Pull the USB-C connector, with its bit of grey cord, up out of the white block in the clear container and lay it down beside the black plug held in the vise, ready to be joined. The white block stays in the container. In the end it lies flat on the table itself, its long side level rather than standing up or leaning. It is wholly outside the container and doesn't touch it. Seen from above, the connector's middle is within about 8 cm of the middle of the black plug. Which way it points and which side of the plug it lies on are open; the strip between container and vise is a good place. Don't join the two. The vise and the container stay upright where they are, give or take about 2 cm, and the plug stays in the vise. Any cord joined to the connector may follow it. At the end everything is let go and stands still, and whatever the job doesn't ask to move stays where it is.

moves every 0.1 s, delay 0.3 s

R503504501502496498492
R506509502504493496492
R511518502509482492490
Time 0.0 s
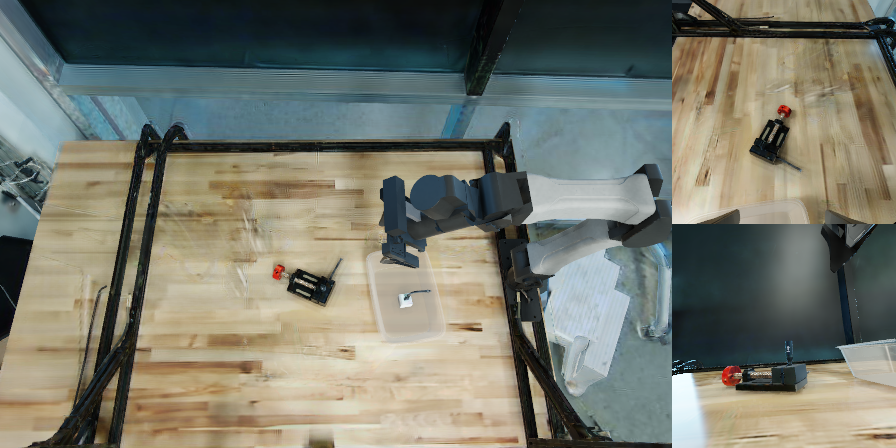C566 R522710332425566502500498600074

R517527503512472489493
R519533503514462488489
R520538502515456488494
R520542499513451489489
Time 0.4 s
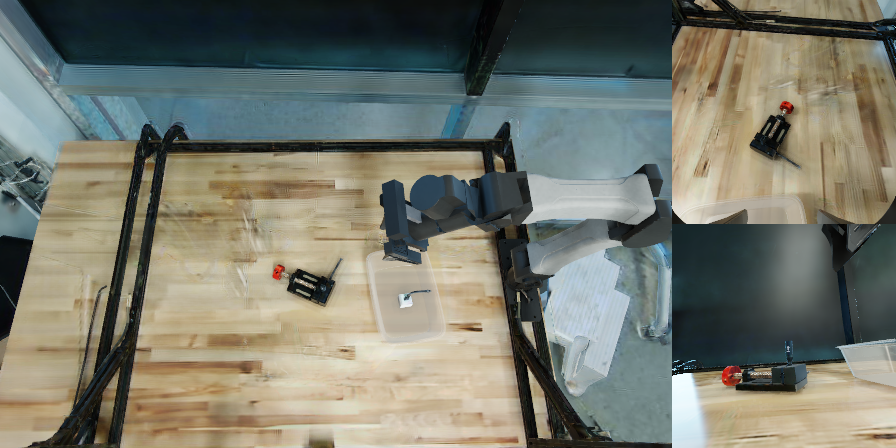C566 R523711332427568498492493599058

R519543498511449491494
R518544496507447494489
R518544494503446497494
R518545492497447502494
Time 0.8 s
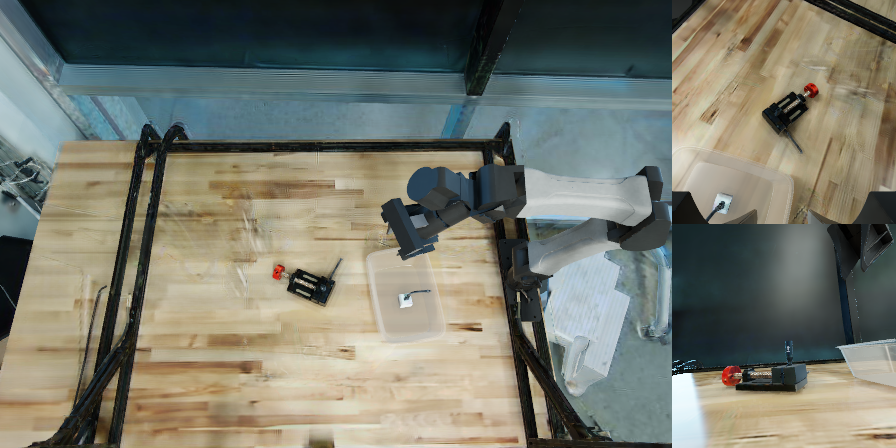C566 R529717335437576482454483587041

R517545491492448507500
R517547487484454511500
R515546483479459514500
R511540480479469511500
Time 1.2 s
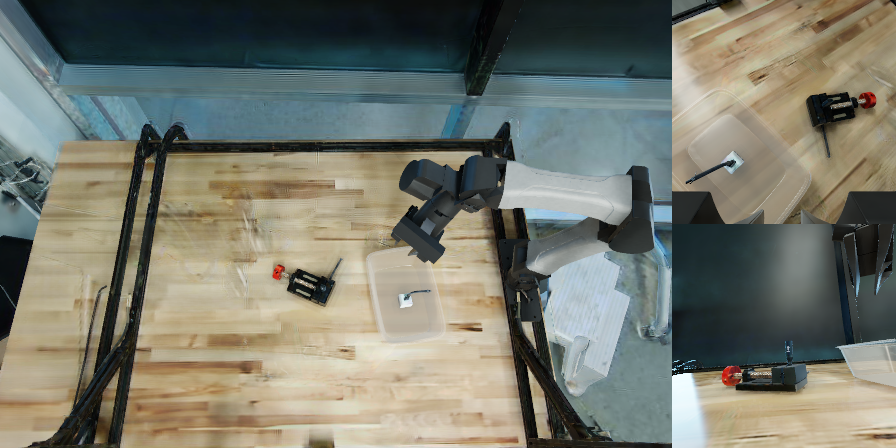C566 R535728336456579458419484556029

R507533479481477509500
R504523482486486505500
R505518486490492501500
R506512490494496499500
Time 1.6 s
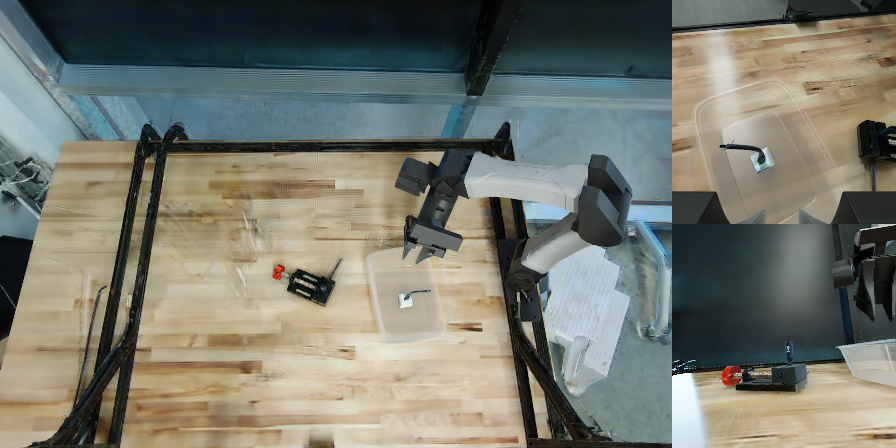C566 R540742334471567432405486526028

R508510492495498498500
R509510493495498497500
R509511493496499496500
R509511494496499496500
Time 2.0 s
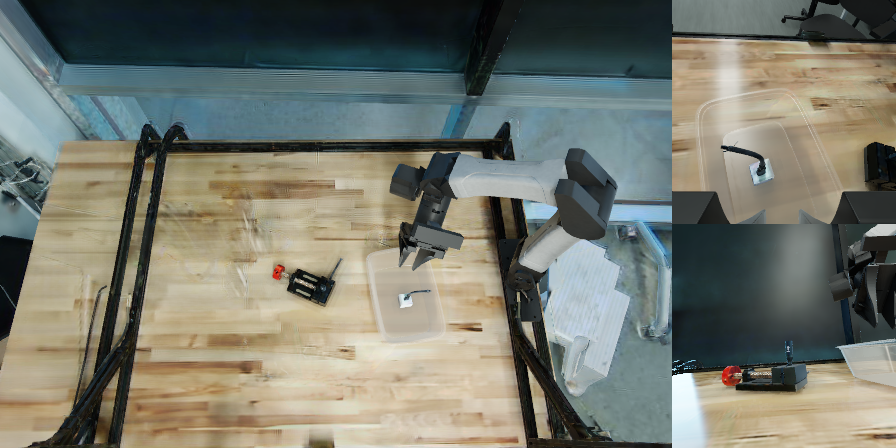C566 R539744331474561425404482519028

R509511494496499495500
R507509495497499496500
R505505497
R503502498
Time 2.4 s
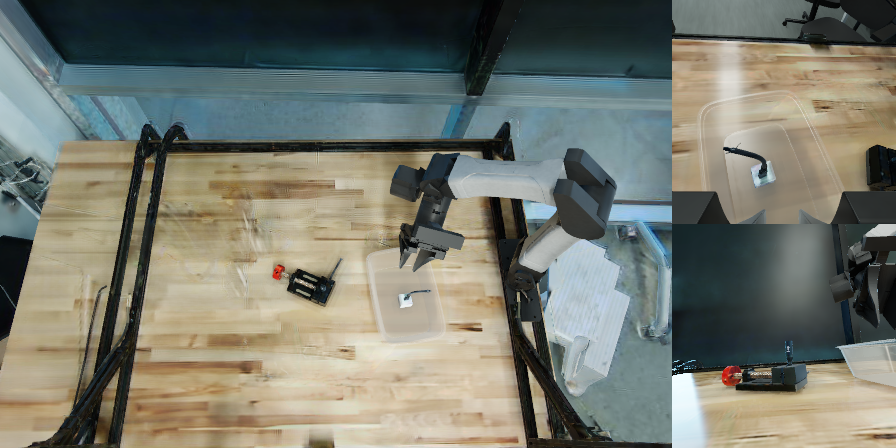C566 R539745330475560424403483518028

hold
hold
hold
R500505498499499498500
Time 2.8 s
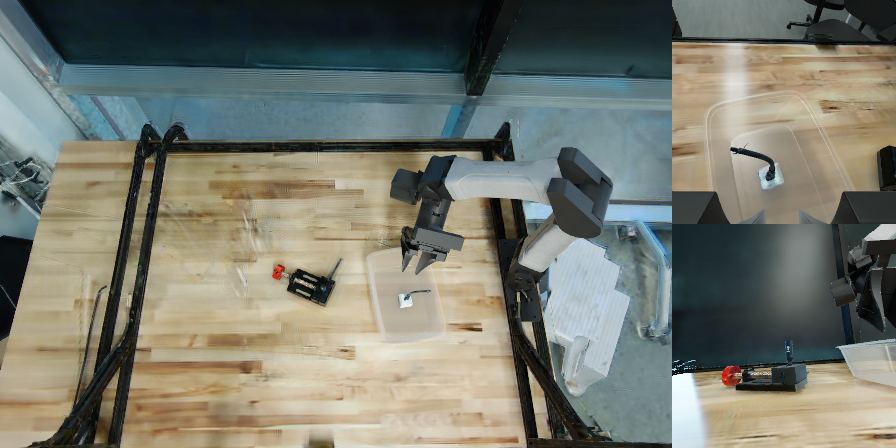C566 R541747330477559423403485518028

R499509495498498497500
R497517490497496494500
R495522487497494493500
R494524484497493493500
R492521485498493494500
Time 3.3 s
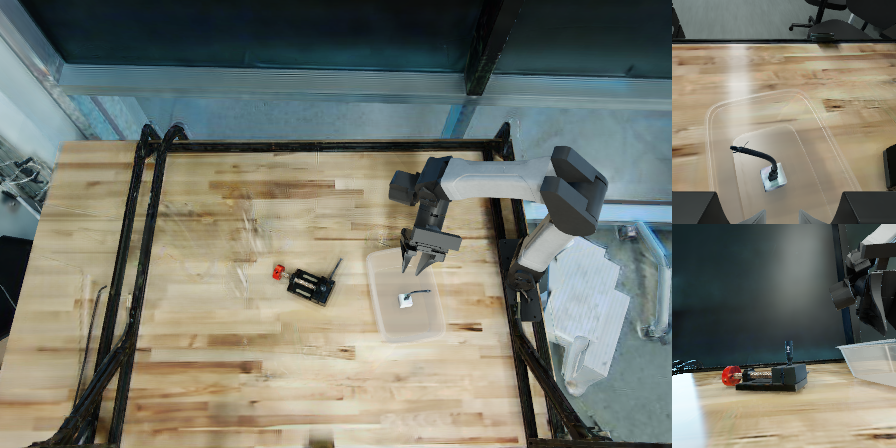C566 R541749329479558421402489518028

R491513489499495496500
R489507493500496499500
R487500498
R487497501502499503500
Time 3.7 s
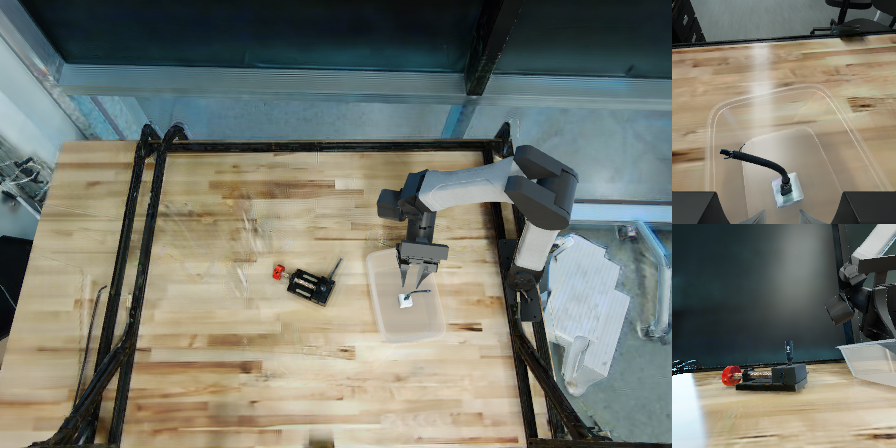C566 R542758323492555417401501511028

R488496502502500503500
R488496502502500503500
R489496502502500503500
R488496502502500503500
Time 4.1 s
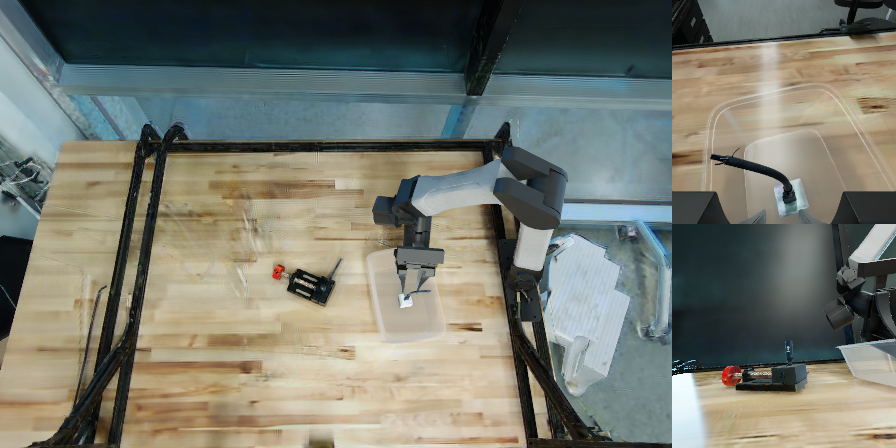C566 R542760322495555417400504508028

R491497501
R495499501
hold
hold
hold
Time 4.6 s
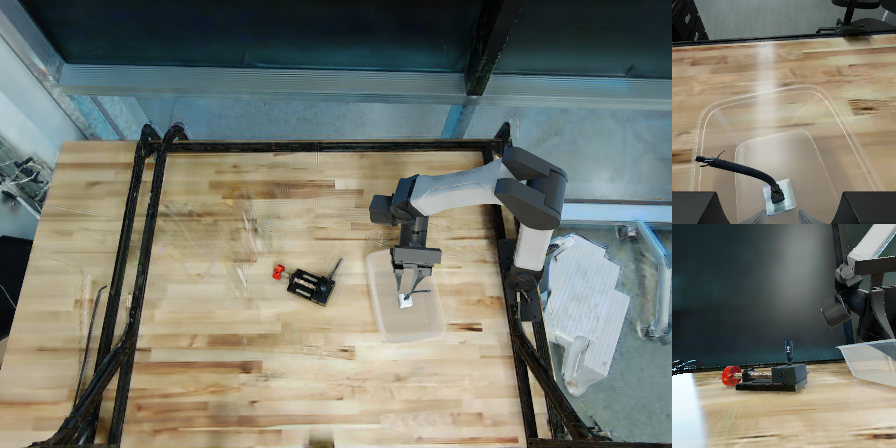C566 R540759322494556417400501508028

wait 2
R501500497500498500500
R501500494
R503500490500495500500
R504500487500494500500
R504500488500495500500
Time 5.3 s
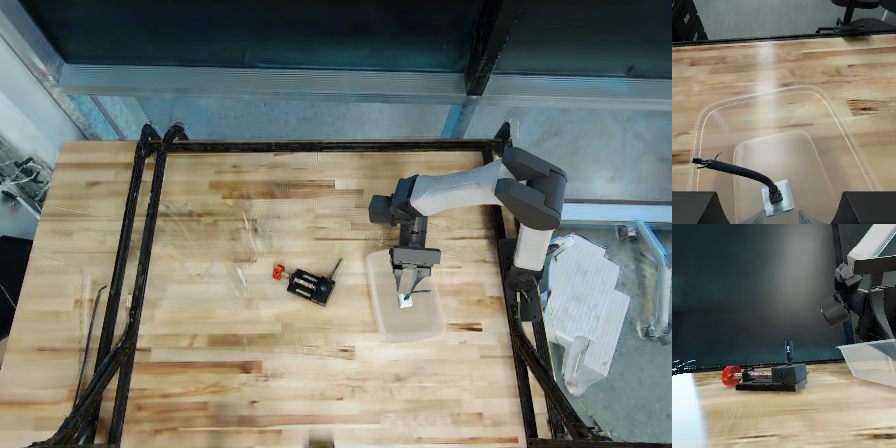C566 R539759322494556417400501508028

R504500491500496500500
R503500495
R502500498
R502500499
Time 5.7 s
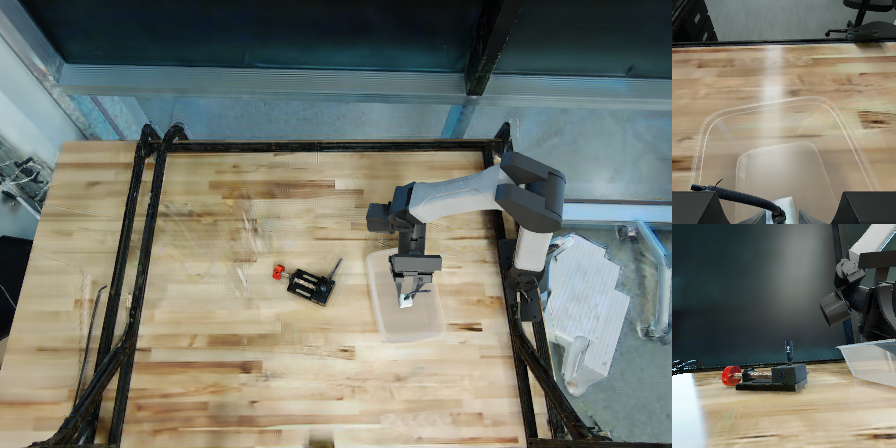C566 R540759318499556417400501502028

R502500499
R502500500500500500472
R502500500500500500472
R502500500500500500486
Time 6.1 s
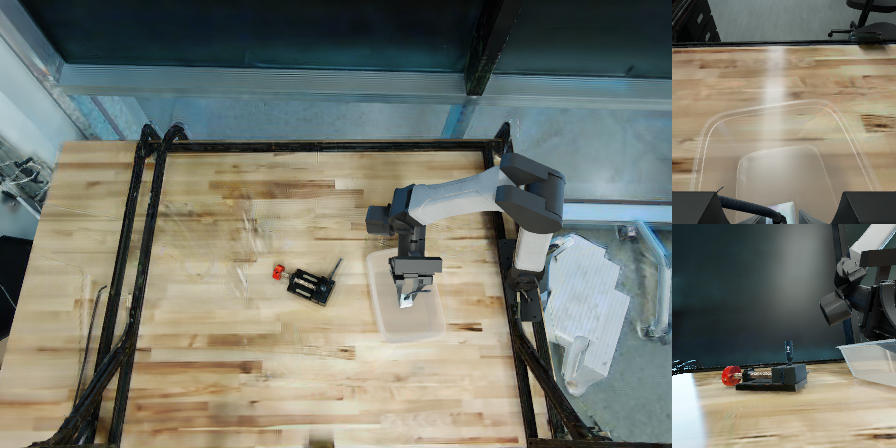C566 R540759317500556417400501501028

R502500500500500500492
R502500500500500500492
R502500500500500500492
R502500500
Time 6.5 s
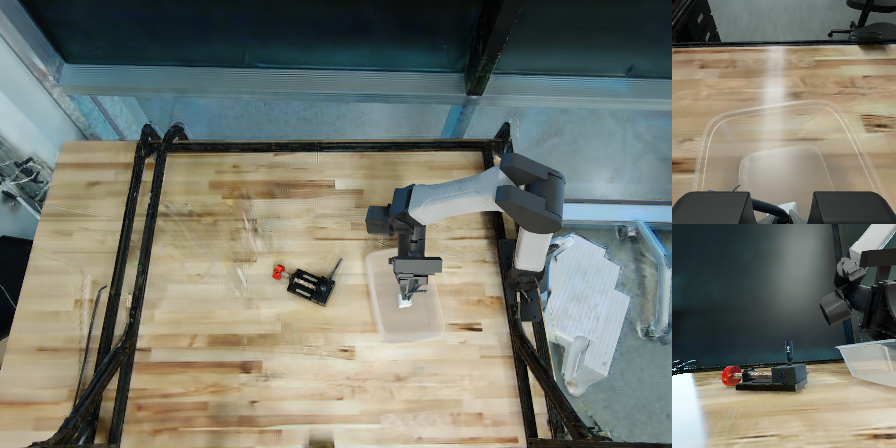C566 R540759317500556417400501501009

R502500500
R502500500
R502500500
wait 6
R500498500
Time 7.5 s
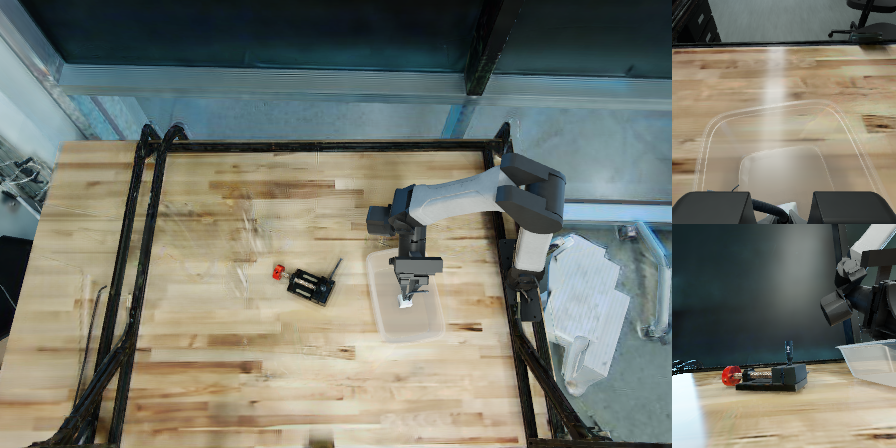C566 R540759317500556417400501501009

R499496500500500501492
R499491500501500503492
R498487501501500504492
R497482501502500506492
R497479501502500507492
R495471502504503506492
R494464503505506504492
R483464508506515491492
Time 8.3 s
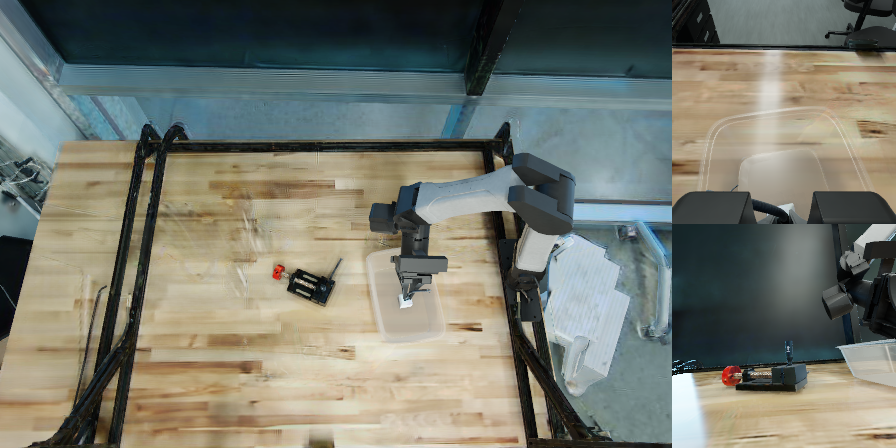C566 R540755317497557418400496501009

R470466513507524480492
R462474517507530472492
R466485517504535464492
R471497516502537459492
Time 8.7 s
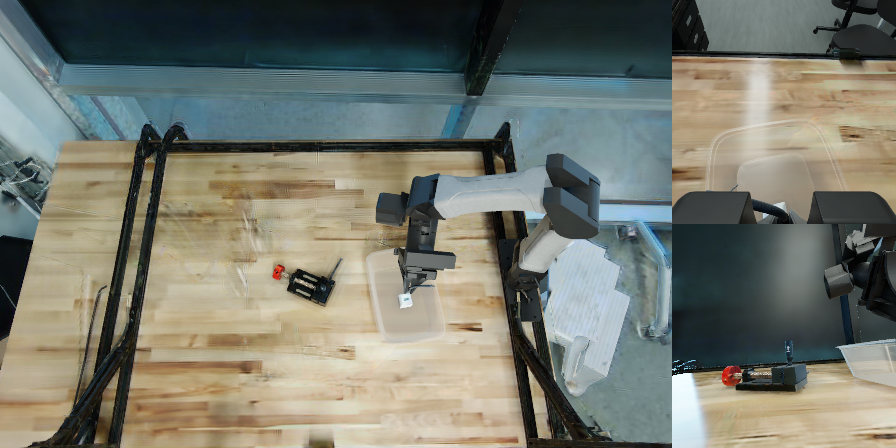C566 R537745319489561421401493508009

R473500515502539459492
R473500514502540461492
R474499513502541462492
R474501513501542463492
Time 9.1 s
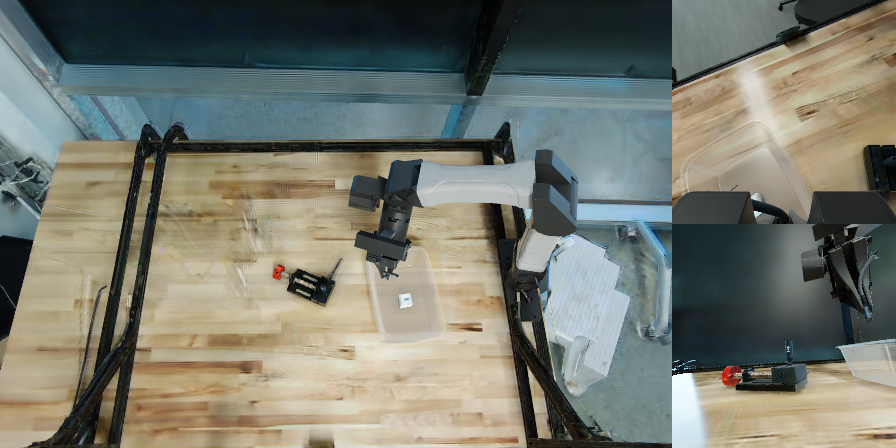C566 R525738324484568428410521539009

R473503513501544464492
R473504513500545465492
R473505514500545465492
R473506515500546467492
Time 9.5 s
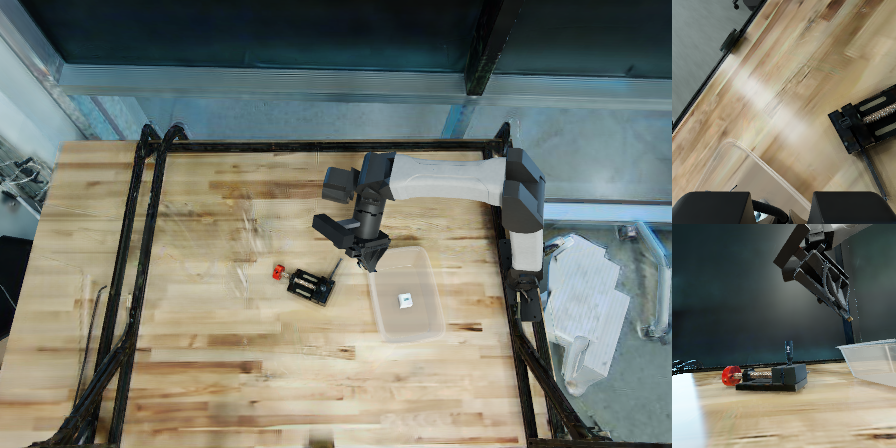C566 R517738328483575436443546568009

R471508517500547468492
R472510517500548469492
R470512517499549469492
R471516517499549470492
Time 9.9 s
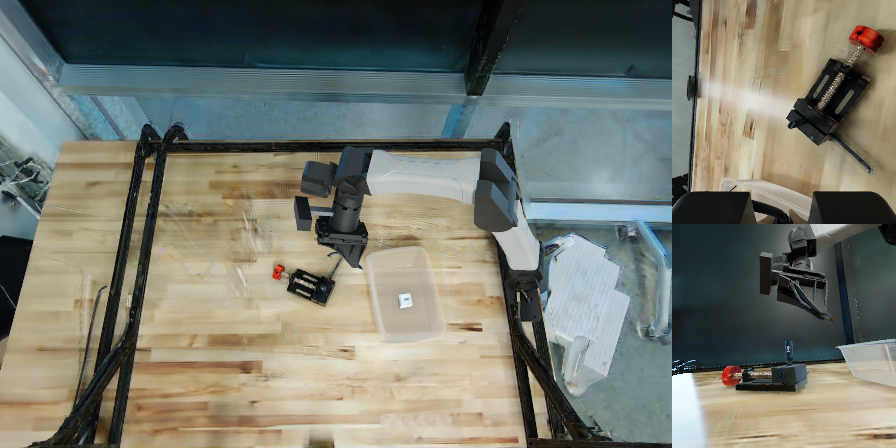C566 R509738331482580443492556582008

R470519517499549470492
R472525516499548470492
R473530516499547470492
R479537513499544470492
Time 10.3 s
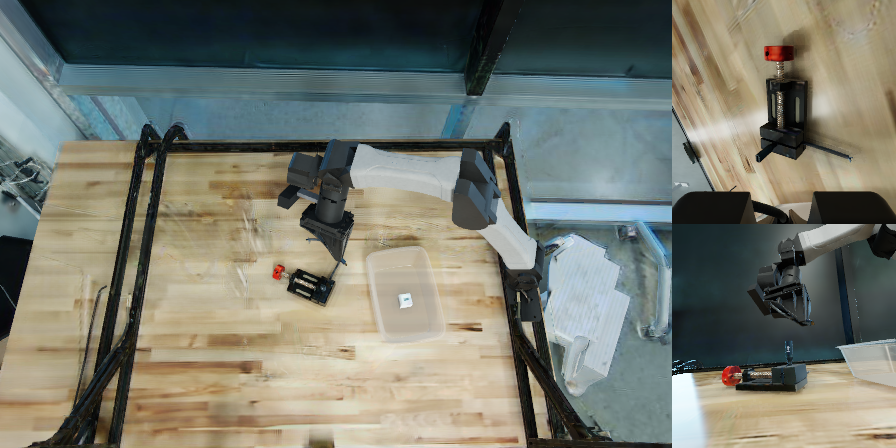C566 R501741336481585451543552574008

R483541512500540471492
R489542509500530476492
R491540508500520482492
R494535507499512488492
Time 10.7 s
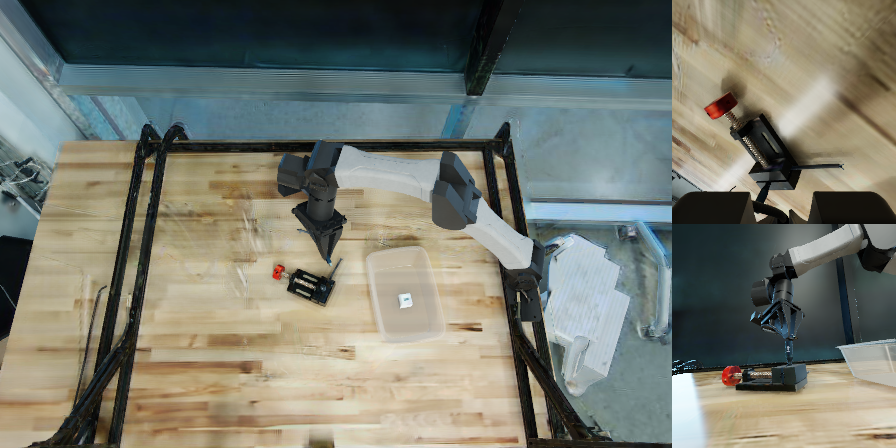C566 R494749339486589457582534546008

R495532507499507491492
R496527506499505494492
R496524506500504495492
R497520506500503496492
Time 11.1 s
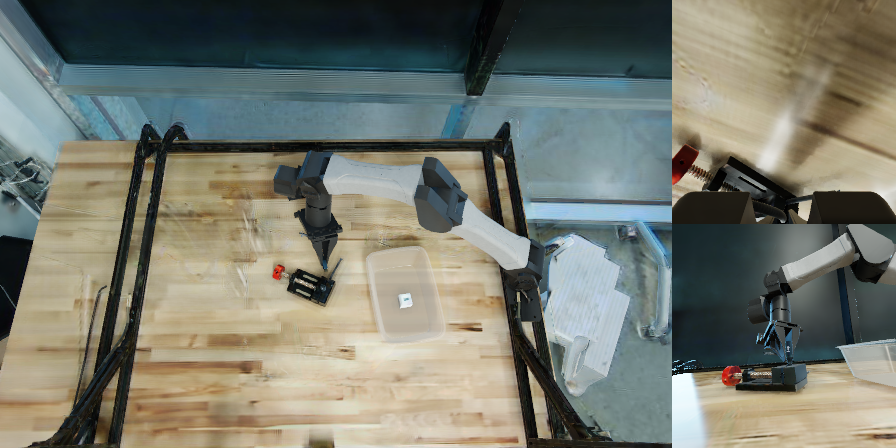C566 R493759339495591458593519530008

R496518506500503497492
R497515506500503497492
R497513506500503498492
R496511506501503498492
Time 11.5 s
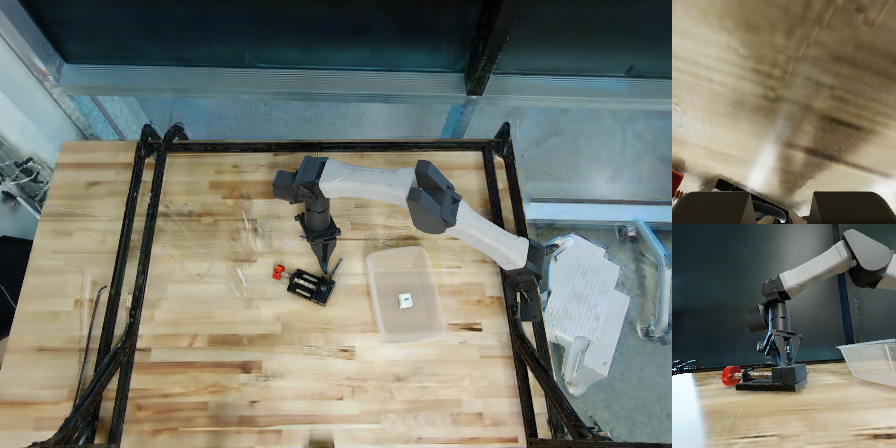C566 R493764339498590457595516529008

R497511506501502498492
R497511506
R497511506
R499510505
R500506503
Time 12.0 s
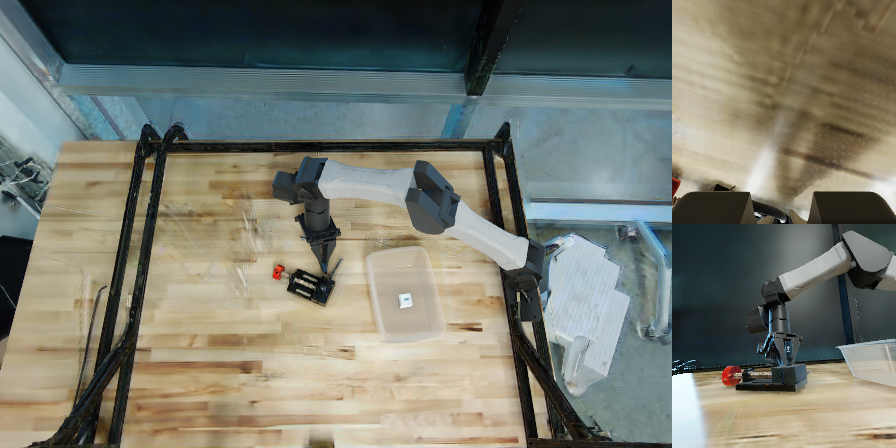C566 R493765339498591458595515528008

R500502502
R500503502
R500502502
R500502502
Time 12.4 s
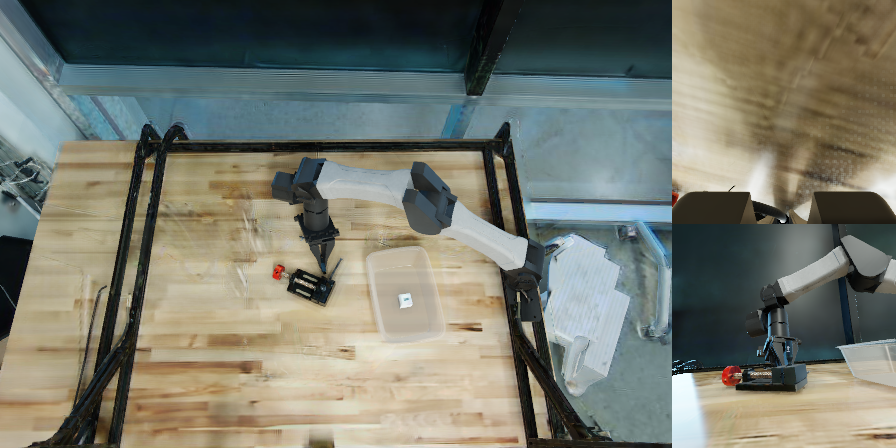C566 R492767340499591458595514527008

R500502501
R500502501
hold
hold
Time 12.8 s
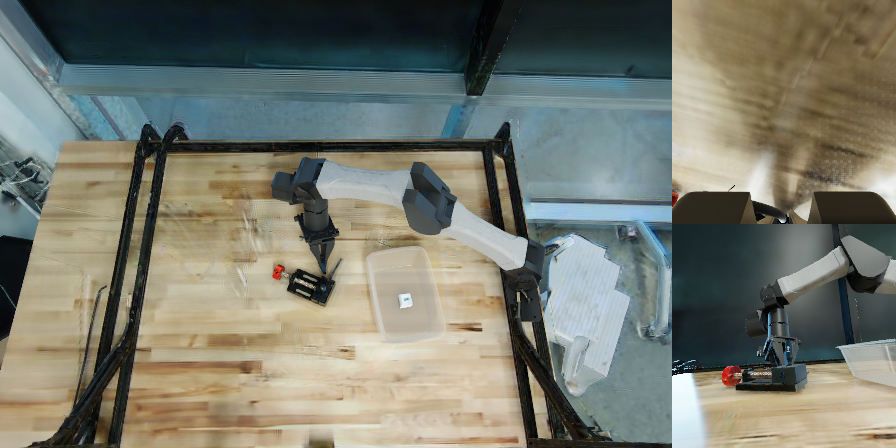C566 R492767340499591457595514527008

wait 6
R501501500500500500514
R501501500500500500511
R501501500500500500510
R504503502
R504502502
R504502501
R503502502
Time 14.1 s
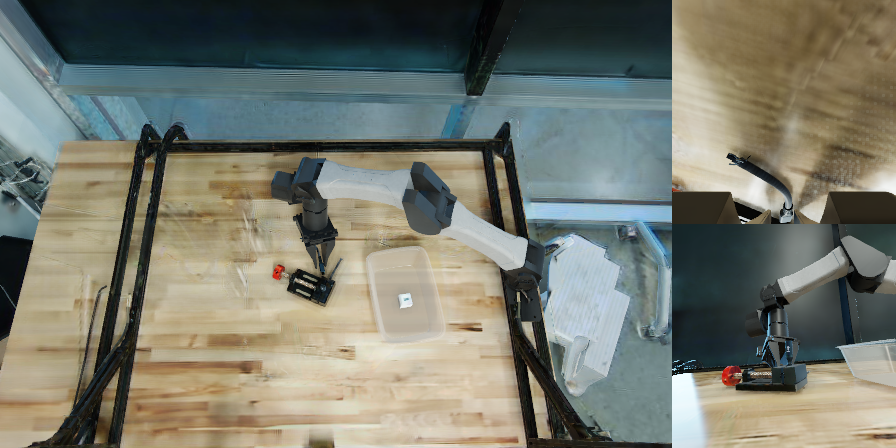C566 R491766340497590457595515526019

R503498502
R503494501501500500500
R502483502503500503500
R502471502505500505500
R501464503512499508500
R497456503517498512500
R492449500518499516500
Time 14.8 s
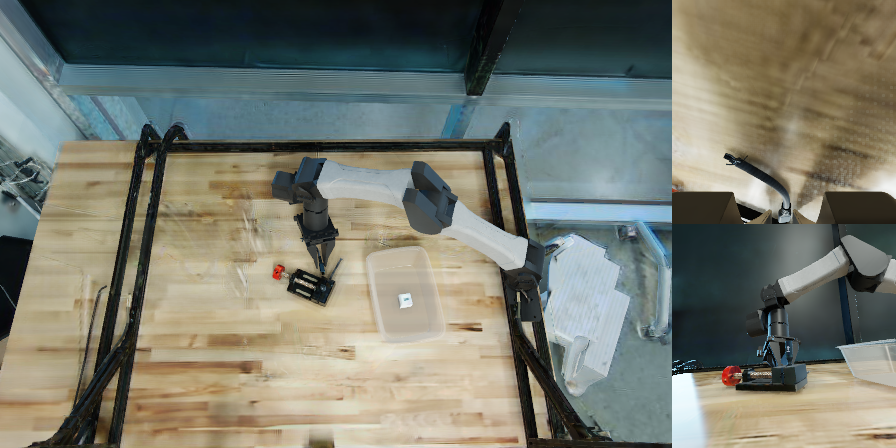C566 R492766340498590457596515525018

R490445498518499517500
R491450491512499514500
R493458488508499511500
R494468487503499509500
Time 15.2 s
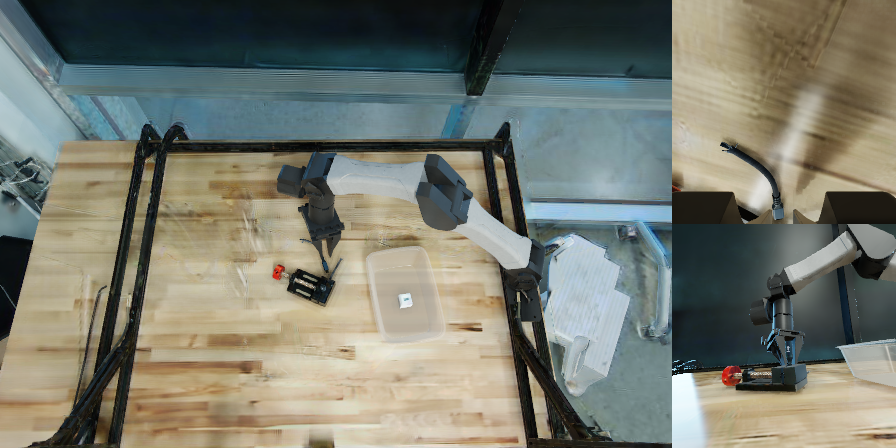C566 R494762346493596475595515529018

R494473487500499507500
R493473485498499507500
R492471484497499508500
R492471483497499508500
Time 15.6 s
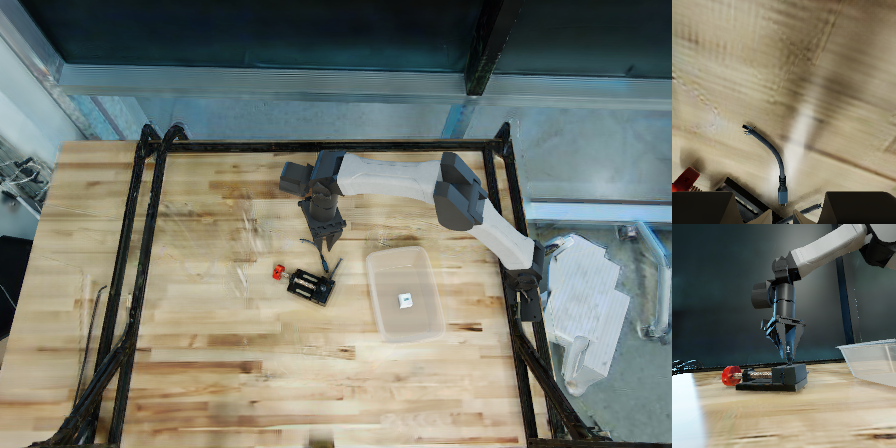C566 R494757347488598485594516531018

R492471483497499508500
R492472485497499507500
R494479489497499506500
R496488493497499503500
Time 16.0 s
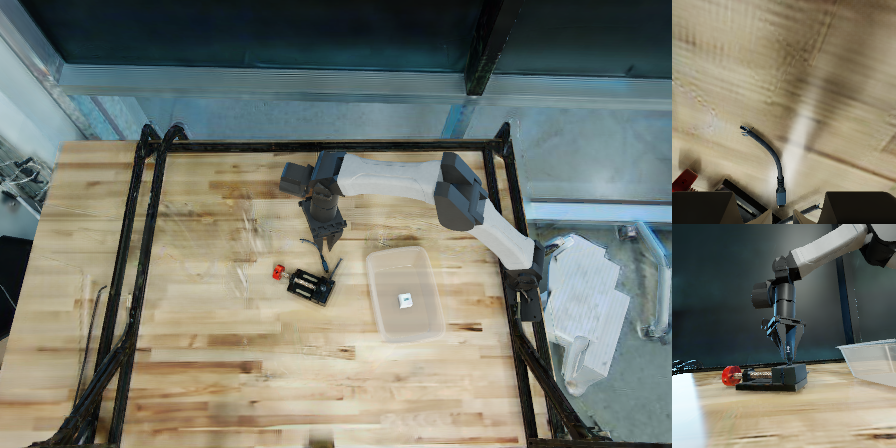C566 R494757346488598486594516531018

R498496497
R498499499
hold
hold
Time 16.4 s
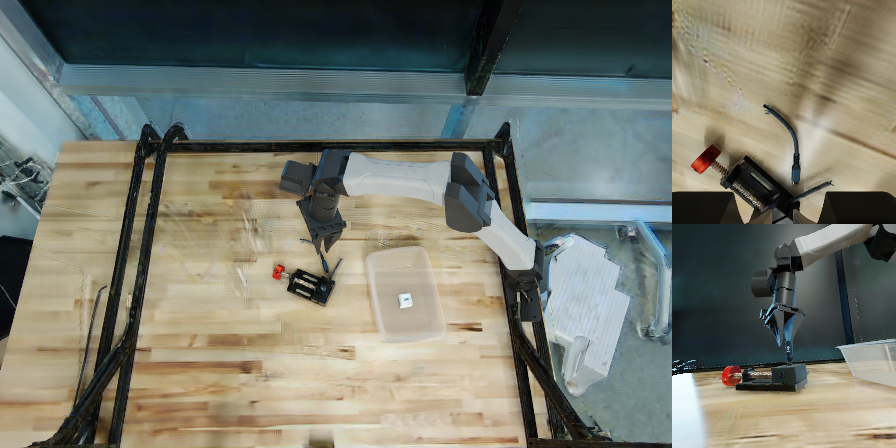C566 R492751343482597485592522531018

R499501501
R500503501
R500504501
R500504501
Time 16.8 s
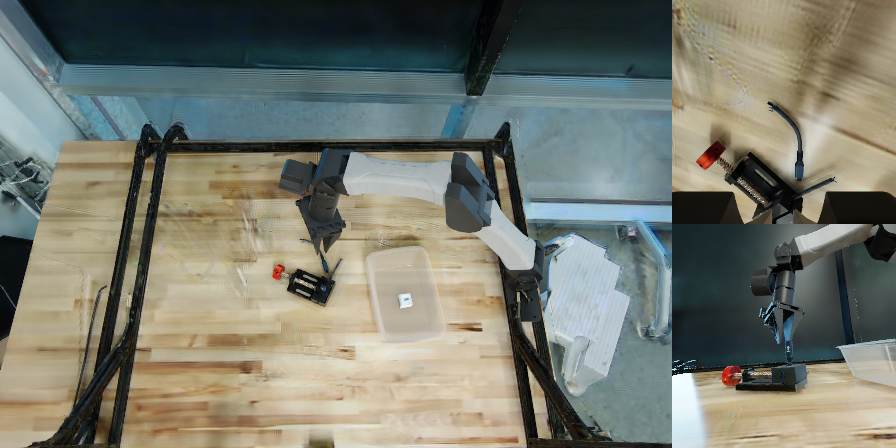C566 R492749343481597484592523531018

R501505501
R501506500
R501506500
R501506500
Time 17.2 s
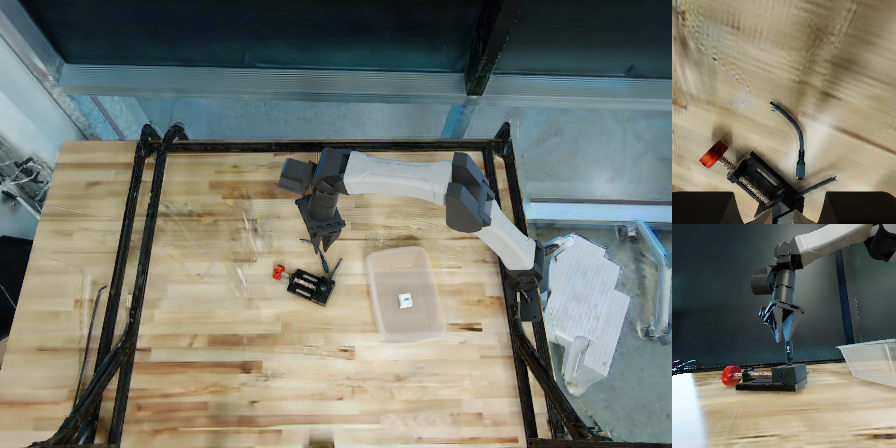C566 R491749343481597484592523531018

R501505500
R501505500
R501505501
R501503500
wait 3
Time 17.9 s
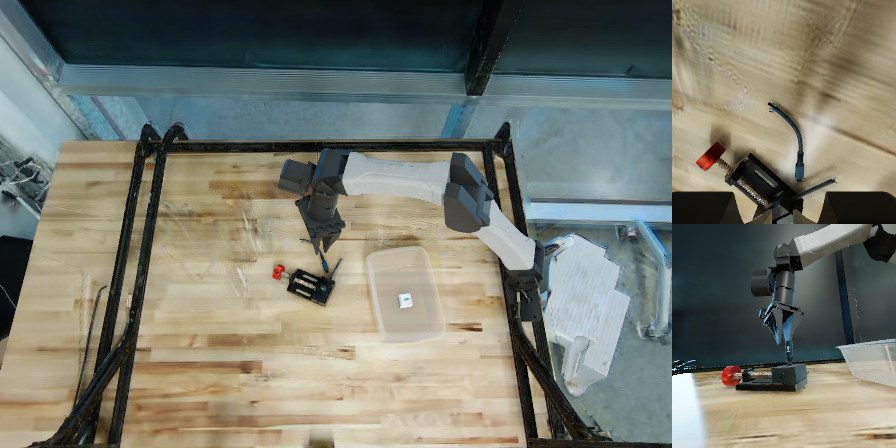C566 R492750343482597484592522531018

hold
hold
hold
hold
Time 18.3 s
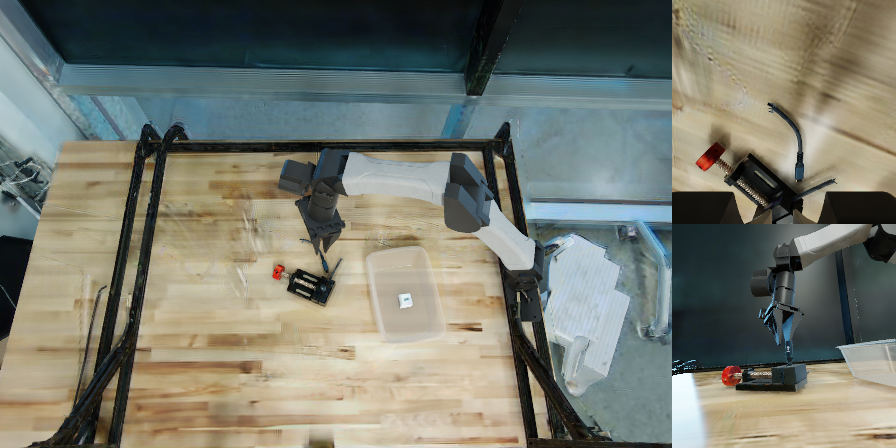C566 R492750343482597484592522531018

hold
hold
hold
hold
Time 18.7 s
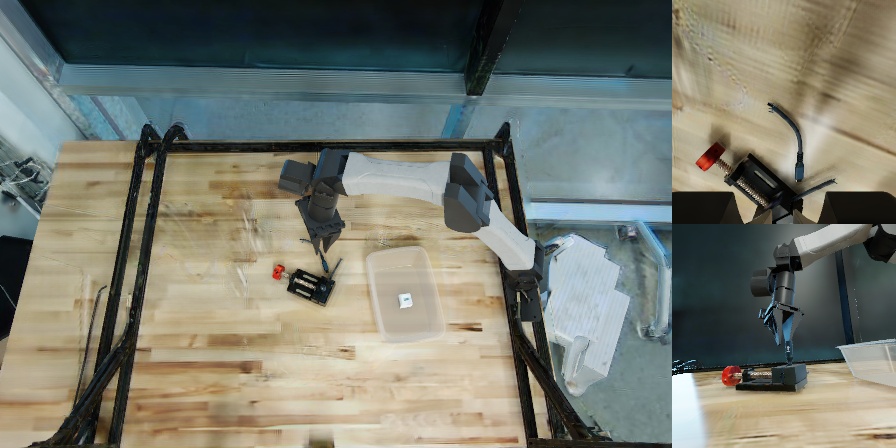C566 R492750343482597484592522531018

hold
hold
hold
hold
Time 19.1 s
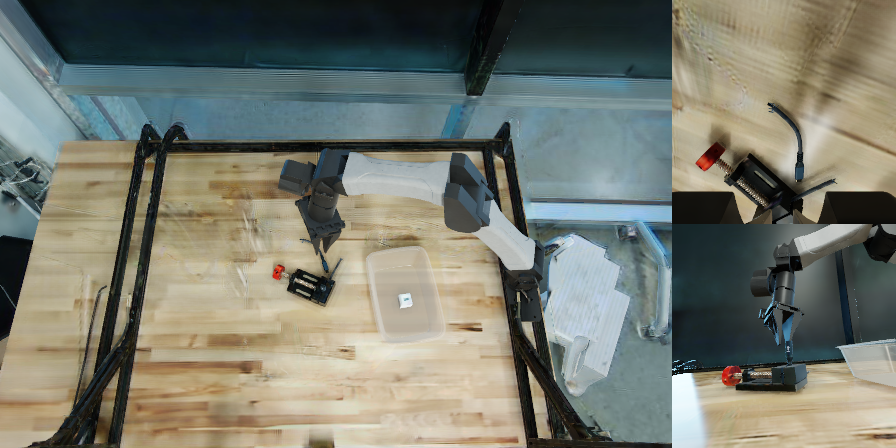C566 R492750343482597484592522531018

done
